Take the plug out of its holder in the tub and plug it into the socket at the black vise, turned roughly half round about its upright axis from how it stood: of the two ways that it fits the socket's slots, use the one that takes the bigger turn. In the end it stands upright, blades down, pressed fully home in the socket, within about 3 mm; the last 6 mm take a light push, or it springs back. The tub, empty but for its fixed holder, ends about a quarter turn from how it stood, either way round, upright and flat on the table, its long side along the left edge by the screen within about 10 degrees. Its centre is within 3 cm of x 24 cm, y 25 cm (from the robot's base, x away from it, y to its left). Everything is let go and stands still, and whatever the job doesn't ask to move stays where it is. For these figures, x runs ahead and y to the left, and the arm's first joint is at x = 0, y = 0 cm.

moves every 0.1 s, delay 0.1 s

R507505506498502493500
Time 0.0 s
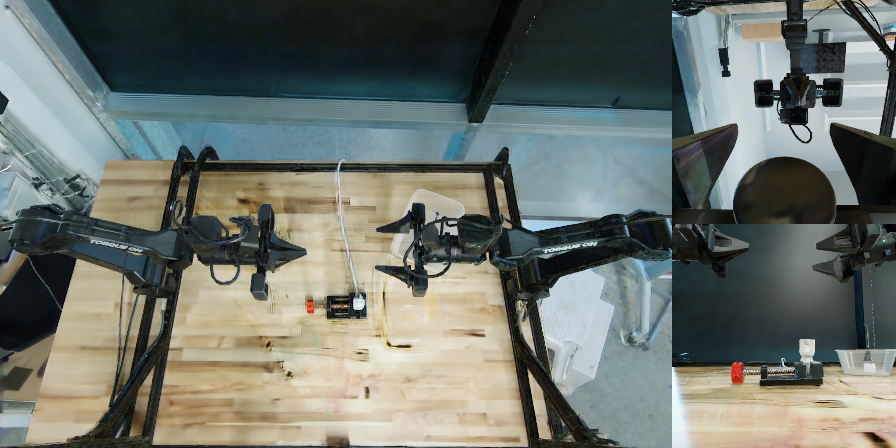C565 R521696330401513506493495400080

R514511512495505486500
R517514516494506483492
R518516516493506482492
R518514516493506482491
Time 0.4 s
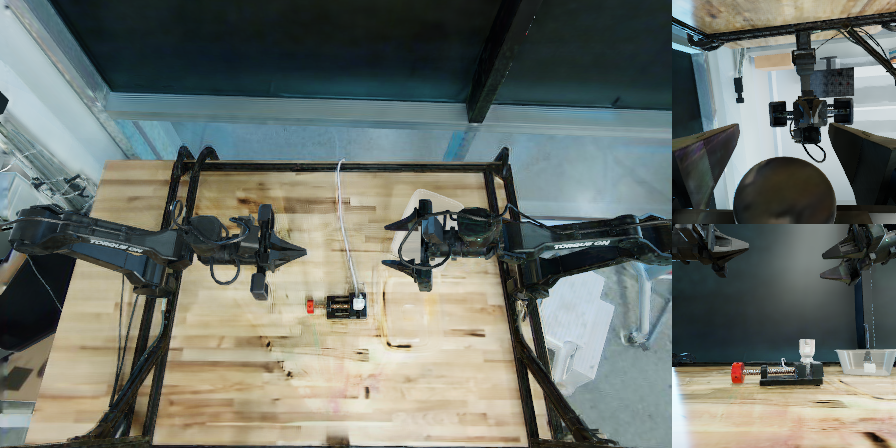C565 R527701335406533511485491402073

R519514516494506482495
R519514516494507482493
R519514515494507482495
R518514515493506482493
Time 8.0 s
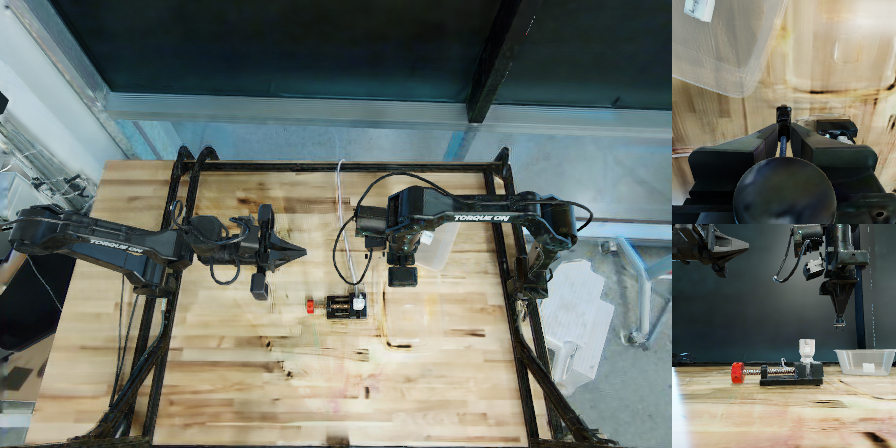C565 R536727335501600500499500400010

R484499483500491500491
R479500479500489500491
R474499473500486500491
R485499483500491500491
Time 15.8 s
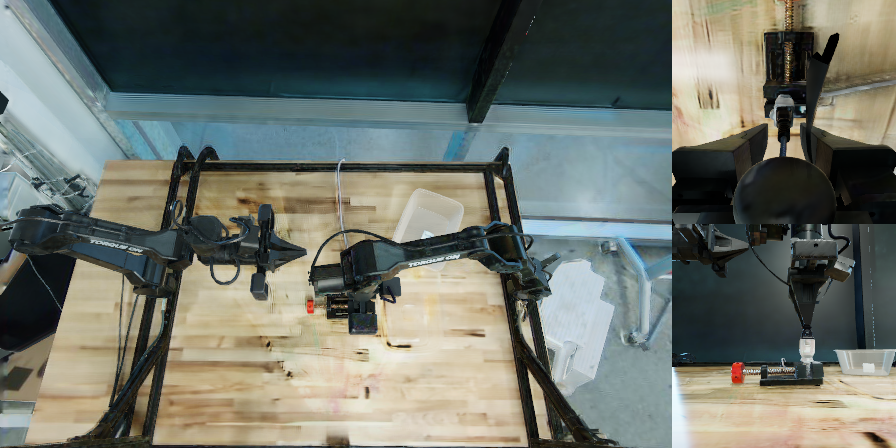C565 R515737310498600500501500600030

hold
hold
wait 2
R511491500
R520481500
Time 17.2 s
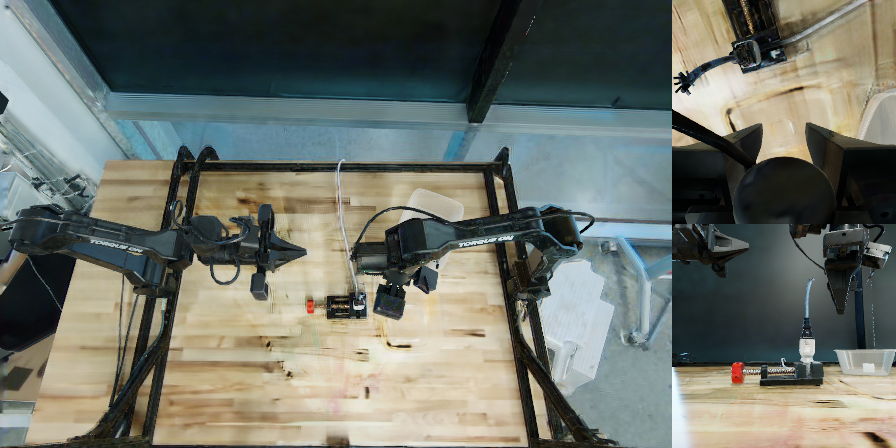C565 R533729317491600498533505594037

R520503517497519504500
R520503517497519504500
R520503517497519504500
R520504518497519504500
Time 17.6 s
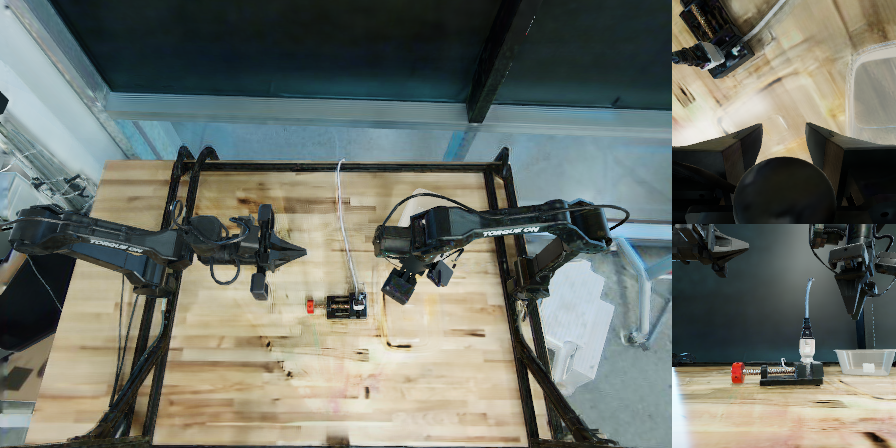C565 R541730325484599498559511580037

R521503517497519504500
R521503517497520504500
R519502517497519504500
R520503517497519503500
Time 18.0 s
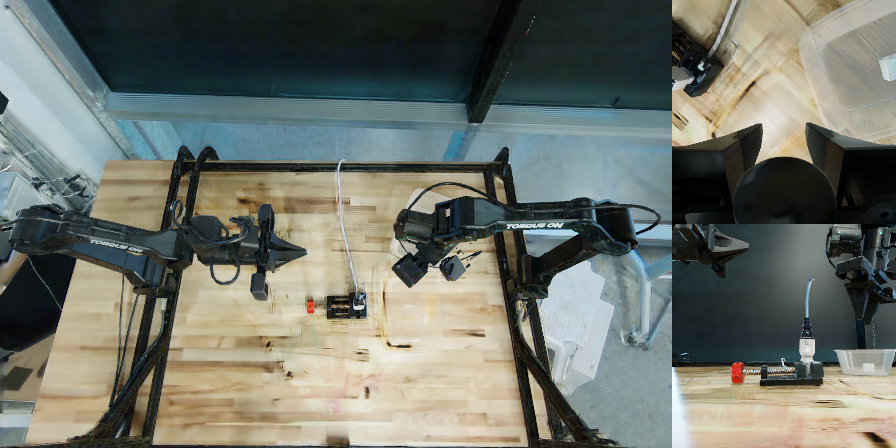C565 R548732331479598499576517563037

R520503517498519504500
R520503518498519504500
R520503518497520504500
R520503518497520504500
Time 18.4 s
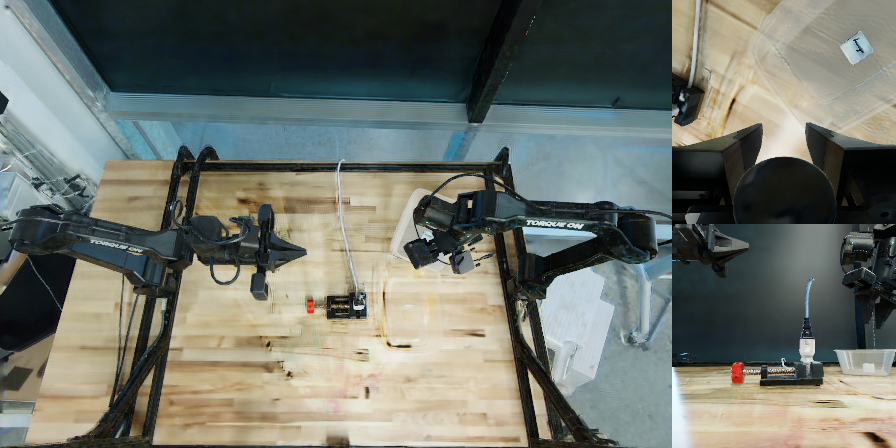C565 R556733338475597502589522540037

R520504517497519504500
R520503517497519504500
R520503518497519504500
R521504518497519504500
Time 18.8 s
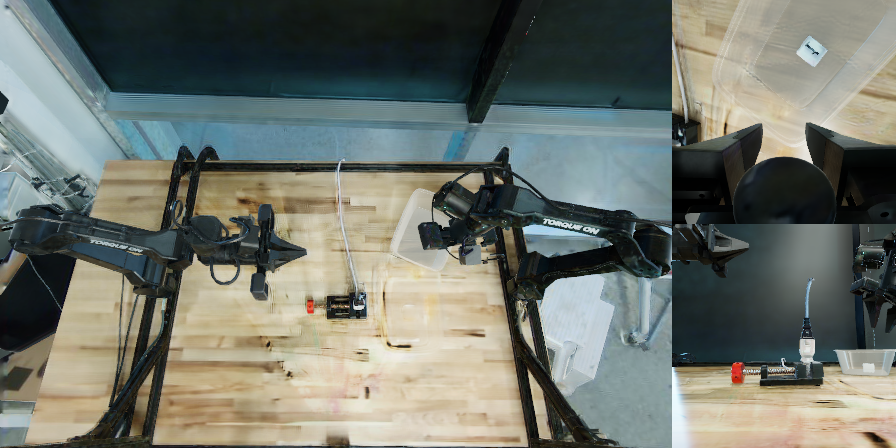C565 R564734346471595506595528514037

R520506516497519504500
R519507513498519504500
R511505507499511503500
R510506505499510502500
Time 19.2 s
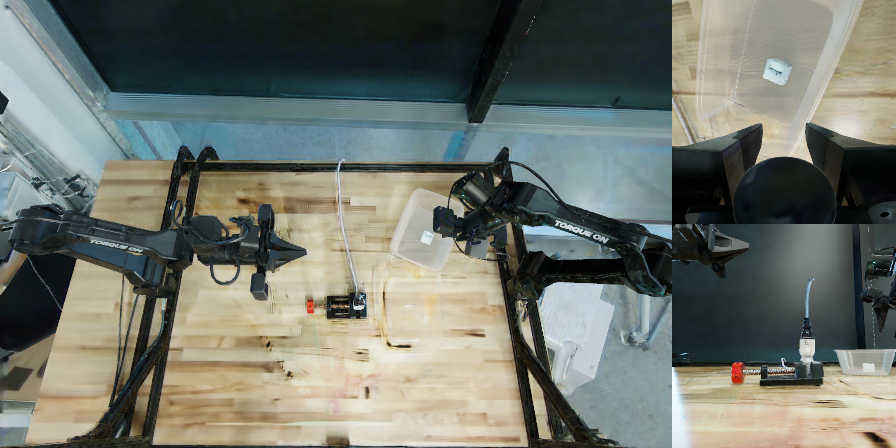C565 R572737352468594511593533486037

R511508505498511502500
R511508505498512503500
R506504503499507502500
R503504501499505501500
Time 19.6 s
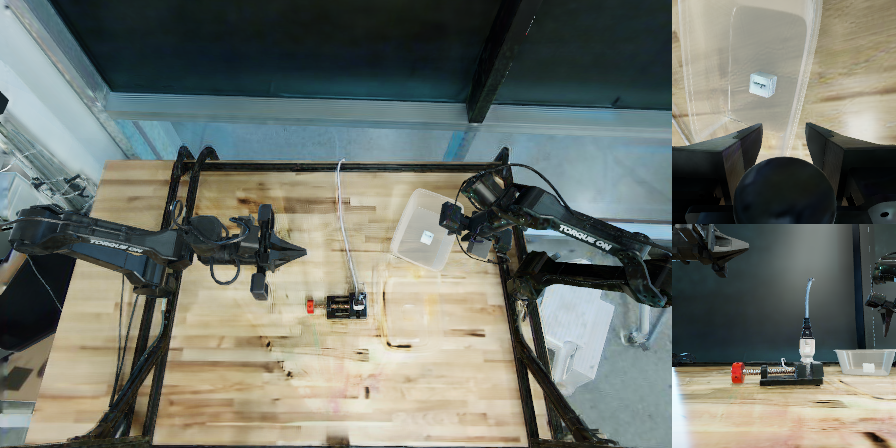C565 R575739354467593513590535475037

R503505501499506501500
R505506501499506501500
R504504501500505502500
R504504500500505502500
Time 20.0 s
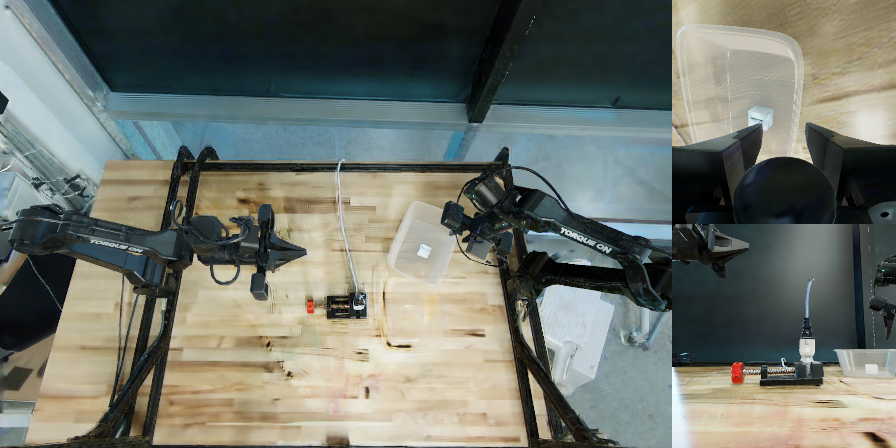C565 R577741355467593515587537467037

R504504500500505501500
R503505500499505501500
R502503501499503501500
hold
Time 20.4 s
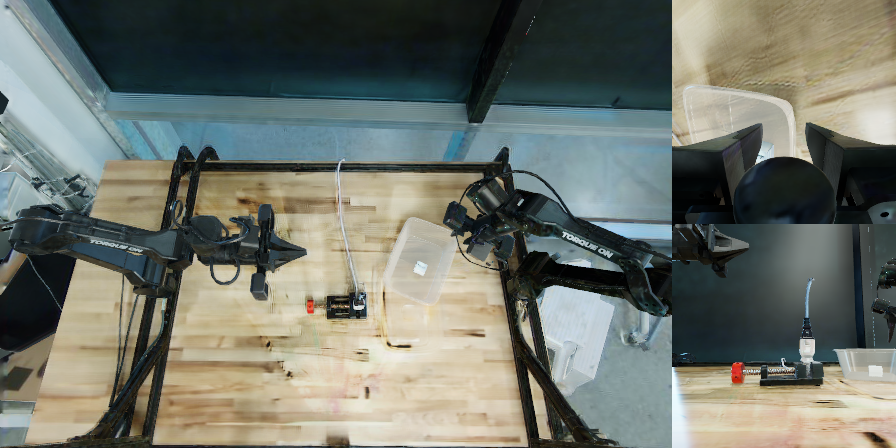C565 R578743355466593516585537462037

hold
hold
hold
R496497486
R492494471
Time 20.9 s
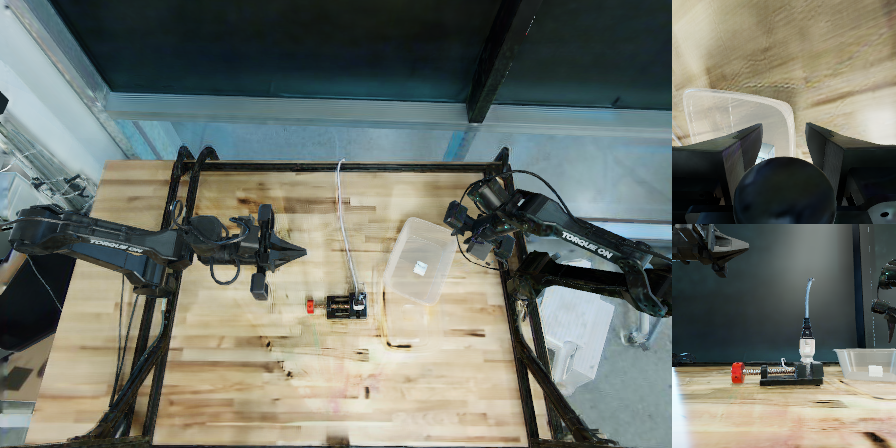C565 R578743354466592516584538462037

R494496477
R494499479
R492501472
R491501468499499500500
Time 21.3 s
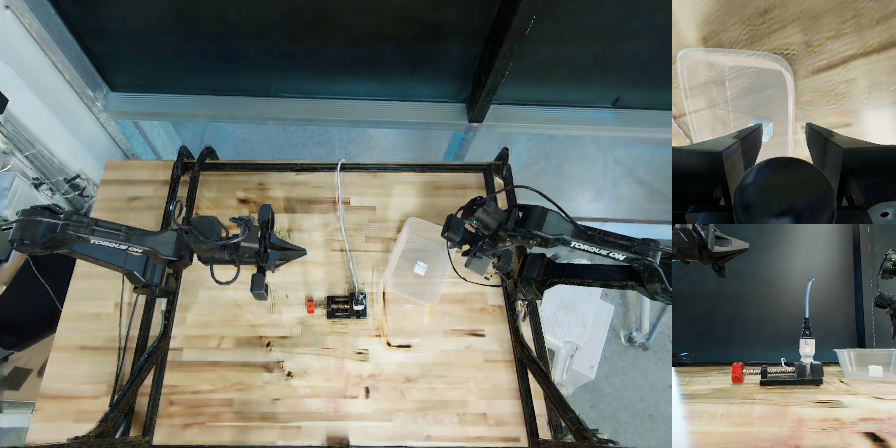C565 R575742344466593516585538463037

R492502473
R493504476
R493513487
R493518499
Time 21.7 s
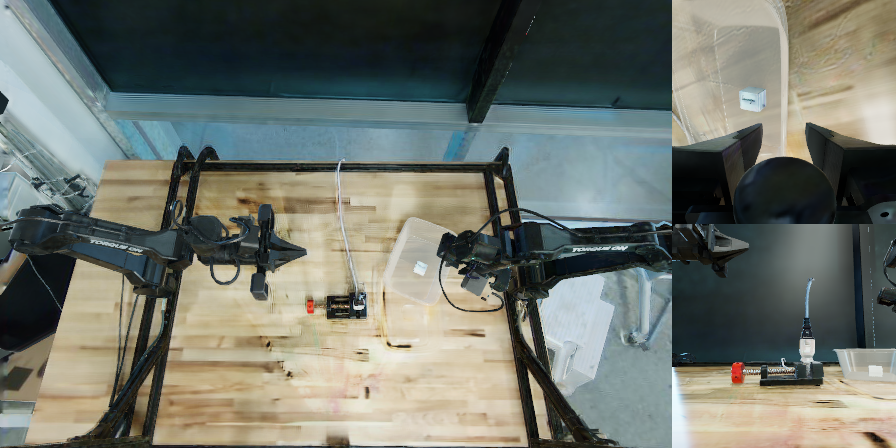C565 R572743334466593516585537462037

R493518504
R495510501
R497509501500500500485
R497509501500500500485
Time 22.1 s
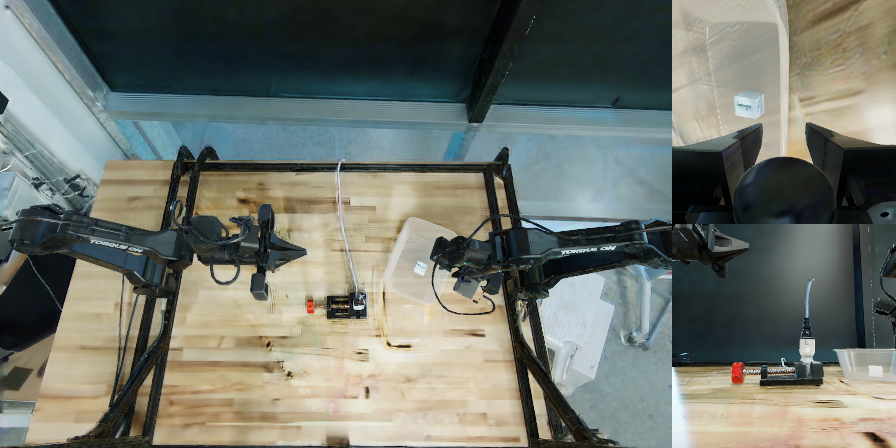C565 R570749334466593516585538463035

R497509501500500500490
R498507501
R499507501
R498507501
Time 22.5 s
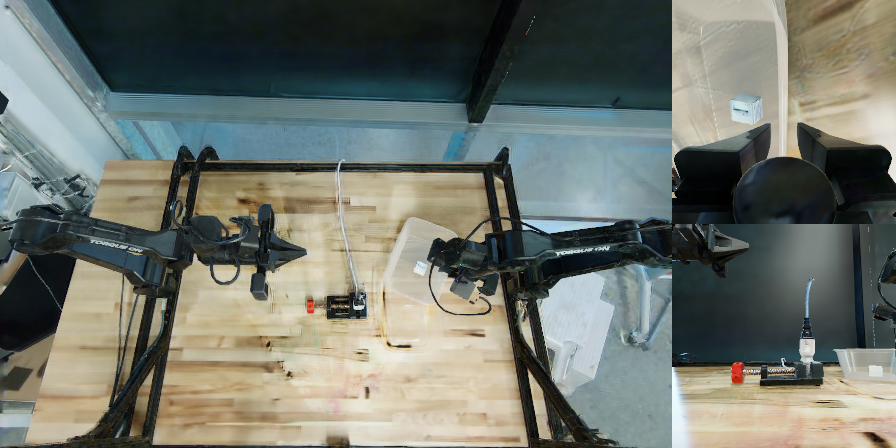C565 R569752335466593516585538462023

R498506501
R498505501
R499505501
R499502500500500500478
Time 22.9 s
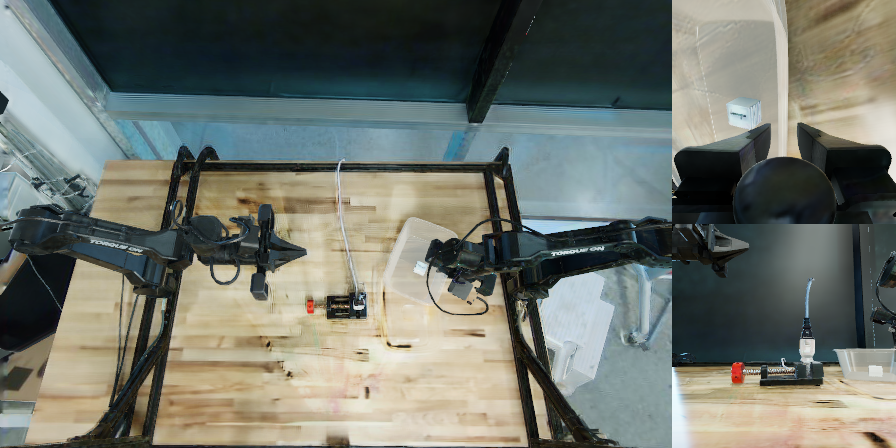C565 R568754335466593516585538462023

R499500500500500500478
R500500500500500500489
hold
hold
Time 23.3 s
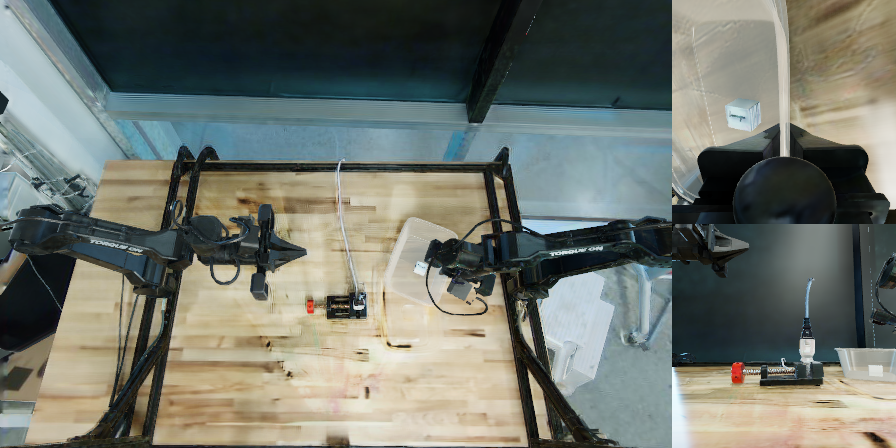C565 R568754335466593516585538462002

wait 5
R500492495
R500485491
R500485485500496500498
R501490483500492500498
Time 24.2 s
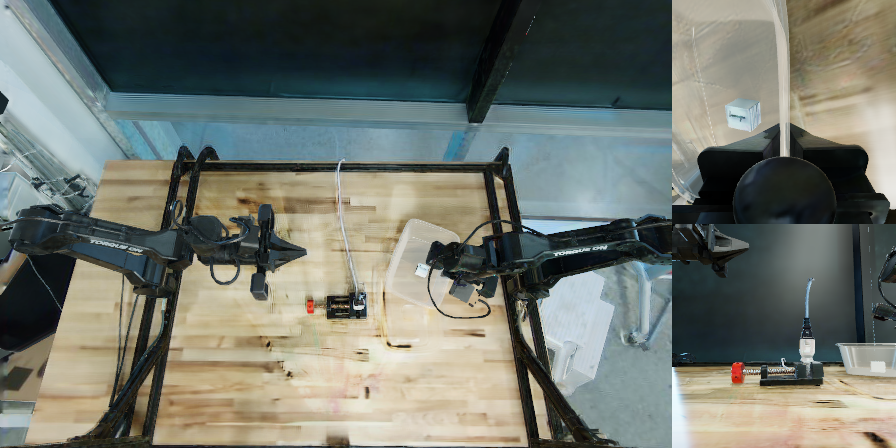C565 R568750332466593515585537464002

R502494482500485500498
R502494484500481500498
R503497483500480500498
R503499481500480501498
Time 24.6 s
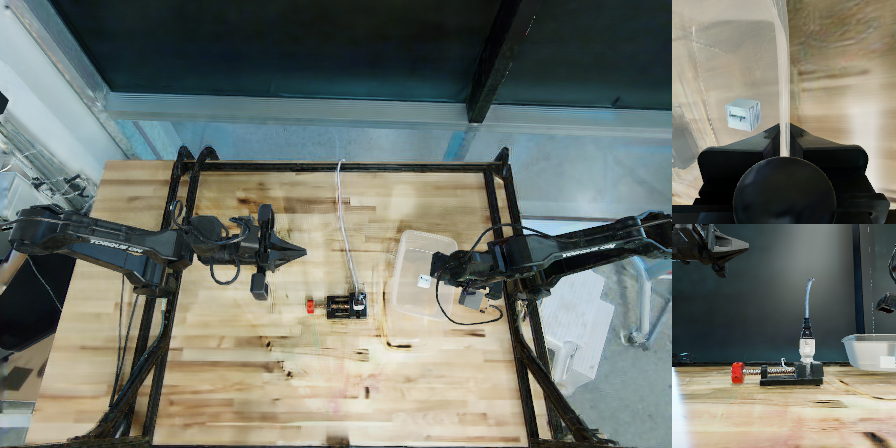C565 R569749326464593509591537482002

R502500481500480500498
R501500482500480500498
R500499483500479500498
R499499483500480500498
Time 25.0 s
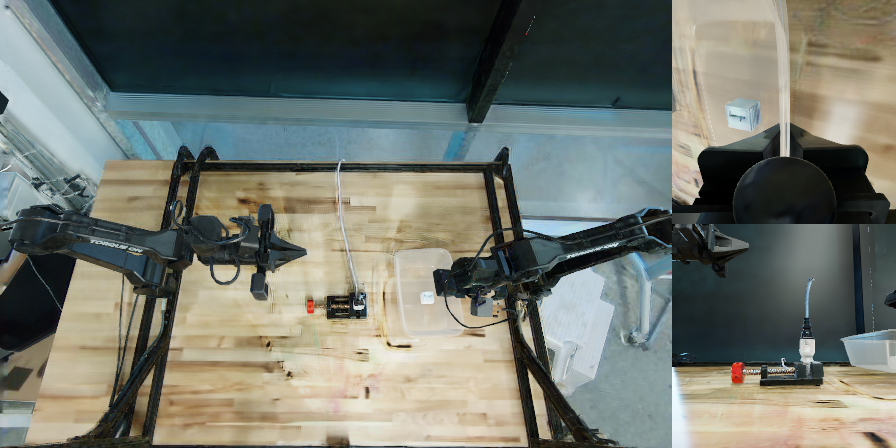C565 R569749317463593497592537511002

R499500483500480500498
R498500482500480501498
R497499482500480501498
R496499482500479500498
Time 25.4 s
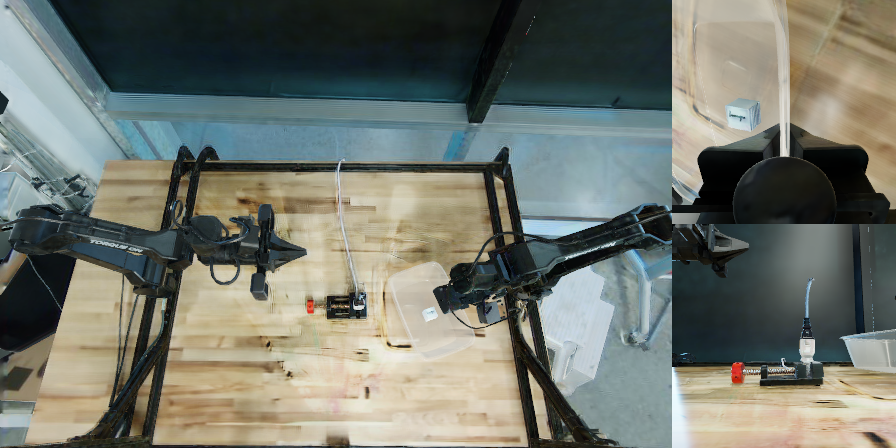C565 R569749309465593486585537536002

R496500481500479500498
R495500481500480501498
R494499481500480501498
R493499481500480500498
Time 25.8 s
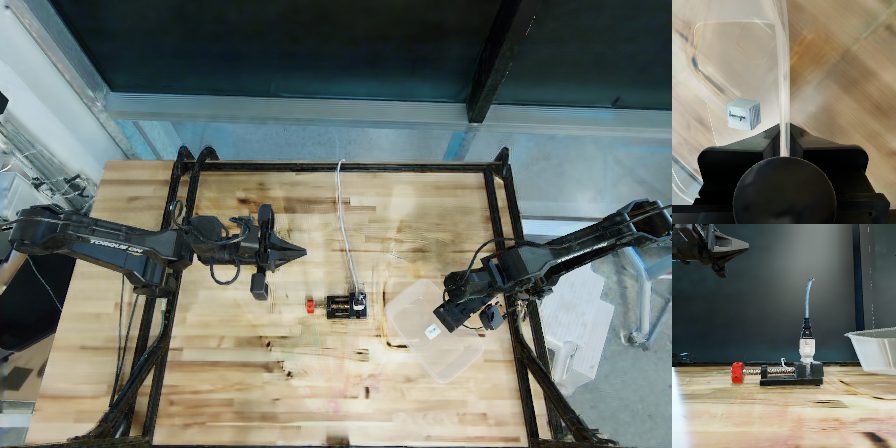C565 R568749302470593478574537556002

R494499480501479500498
R493500479501479500498
R492499478500480501498
R492499478500480501498
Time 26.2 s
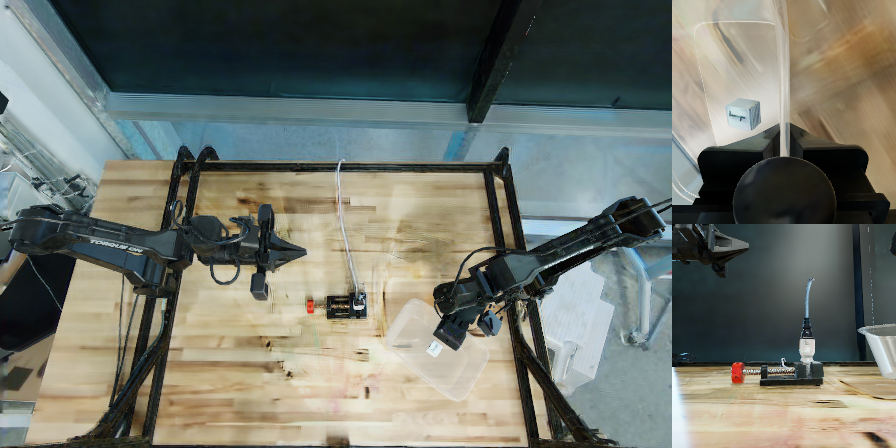C565 R566749294478593471555537575002

R492499478500480500498
R491499477500480500498
R491499476500479500498
R492499476500480500498
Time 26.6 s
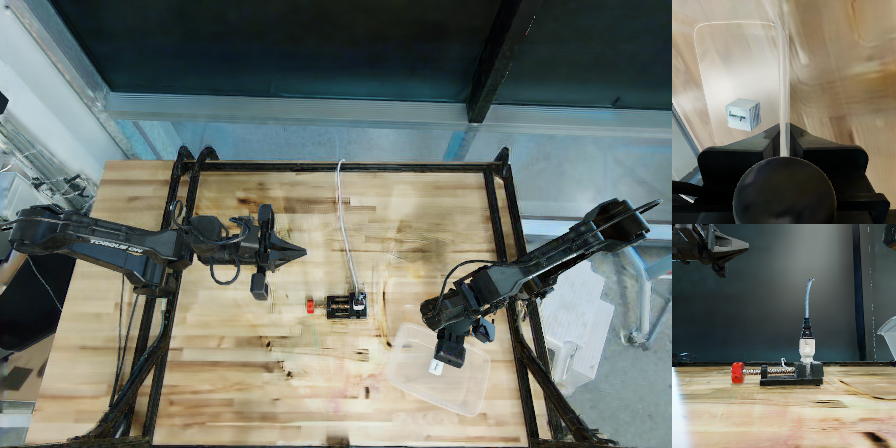C565 R563749285486593466532537587002

R495499485500488501498
R495501487500490501498
R494503487500489500498
R493502487500488500498
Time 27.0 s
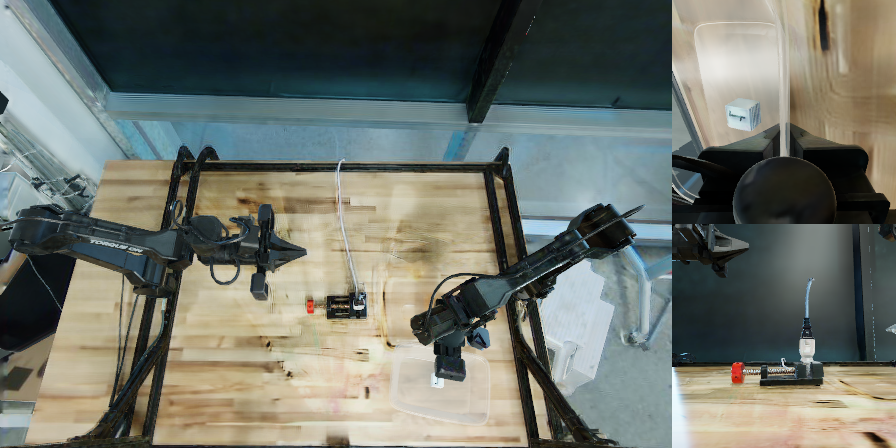C565 R561749278494593464512537592002

R496501492500492500498
R499504496500497500498
R499506498
R500506498
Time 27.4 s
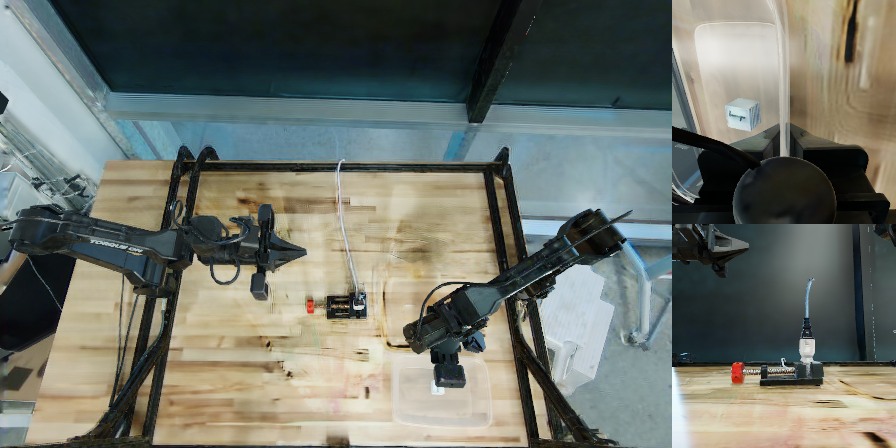C565 R560751275497593463506537593002

R500505499
R500506499
R499506499
R499505499
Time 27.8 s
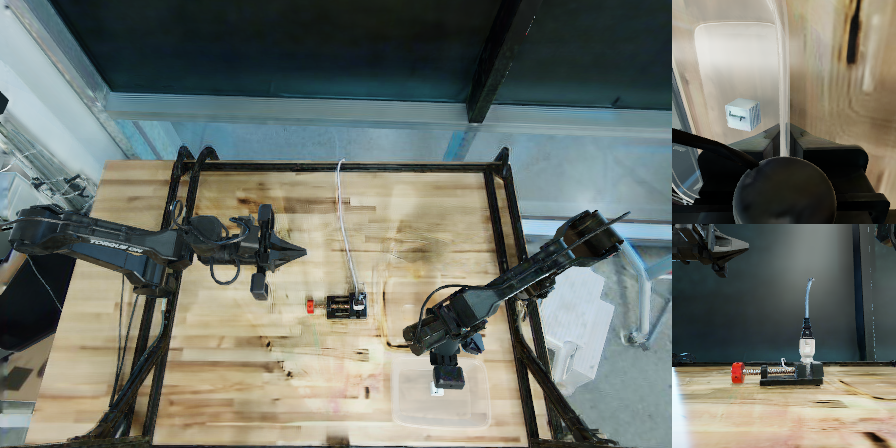C565 R560753275497593463506537593002

R500502499
hold
hold
hold
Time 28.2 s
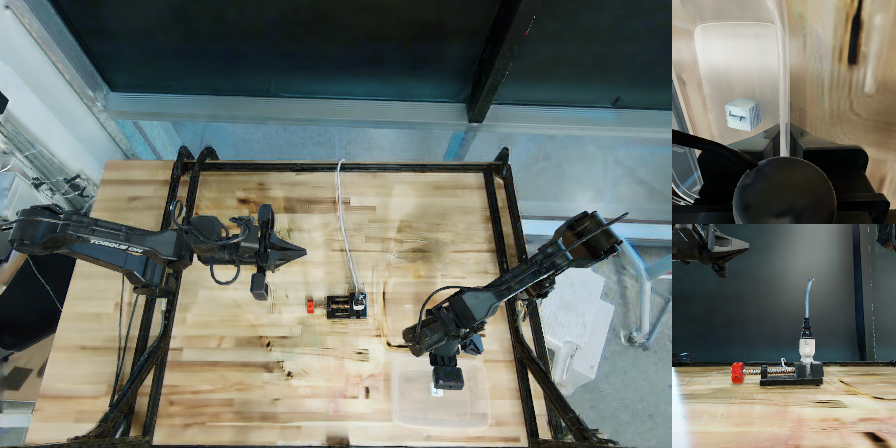C565 R560754275497593463506537593002

hold
R499500500500500500519
R499500500500500500518
R500500499500500500514
hold
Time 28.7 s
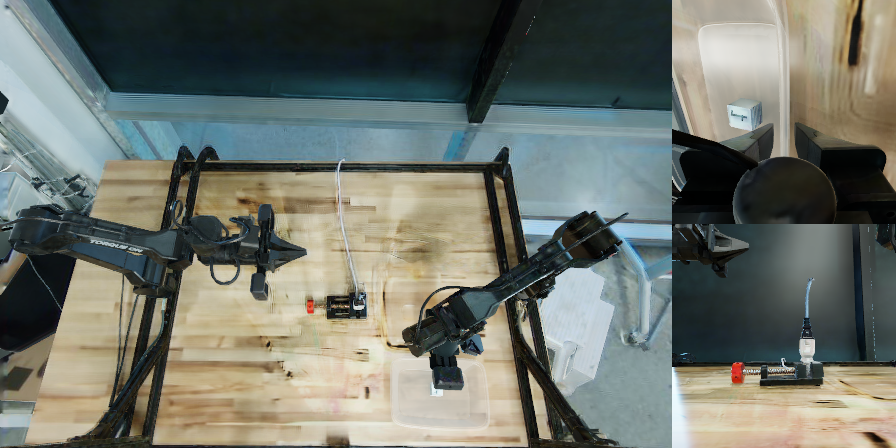C565 R560754275497593463506537593019

hold
hold
hold
R500491504500500500515
R501482508500500500515
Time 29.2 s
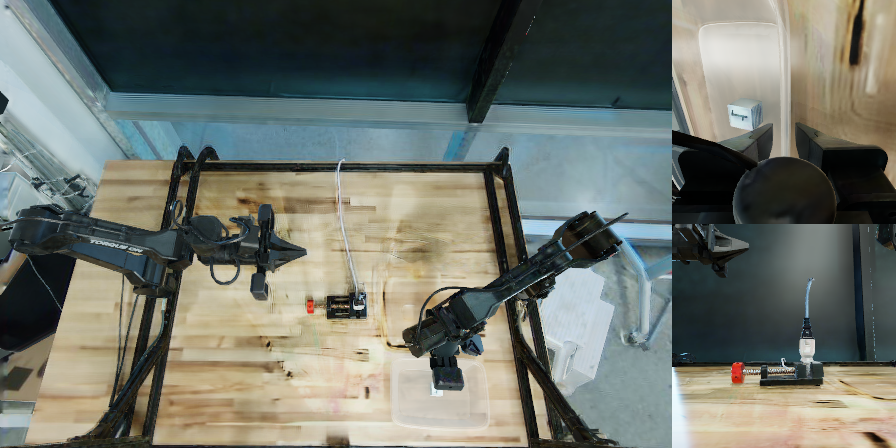C565 R560753275496593463506537593025

R500472511500500501510
R501467513
R501469512
R501474511
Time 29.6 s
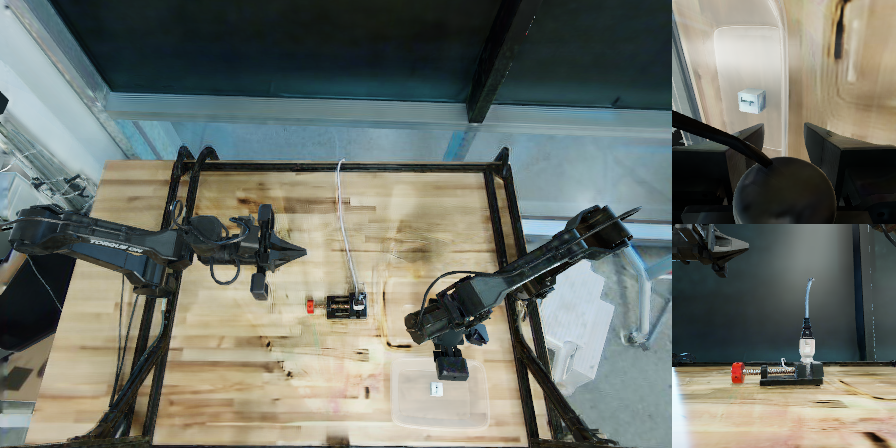C565 R560741280496593463506537593034

R500486506
R500495501
hold
hold
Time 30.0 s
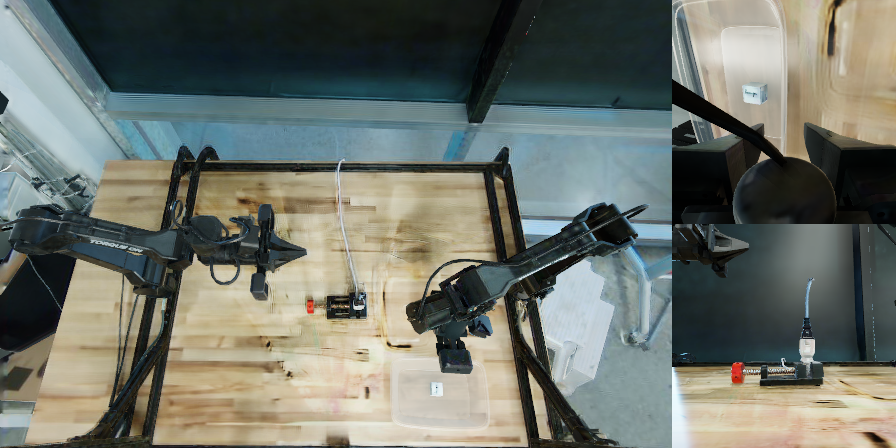C565 R560738281496593463505537593034

hold
hold
hold
hold
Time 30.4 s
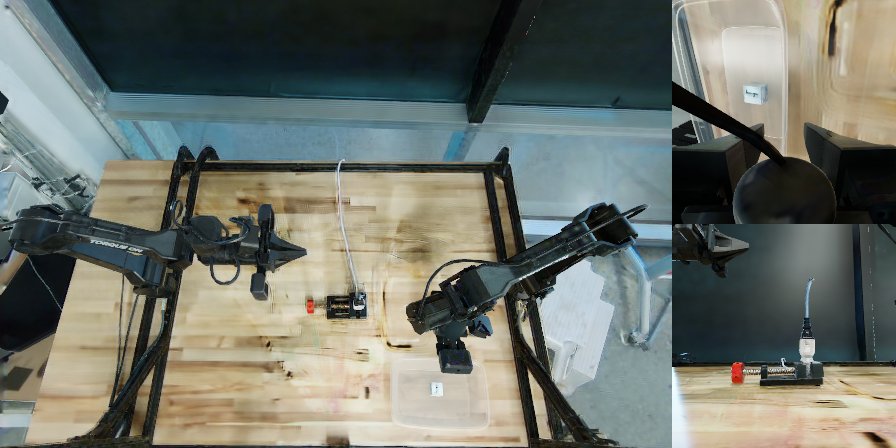C565 R560738281496593463505537593034

hold
hold
hold
hold
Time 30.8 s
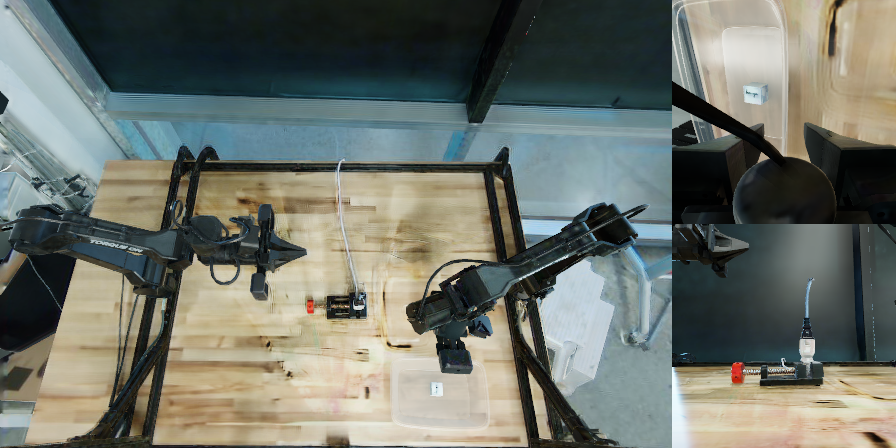C565 R560738281496593463505537593034

hold
hold
hold
hold
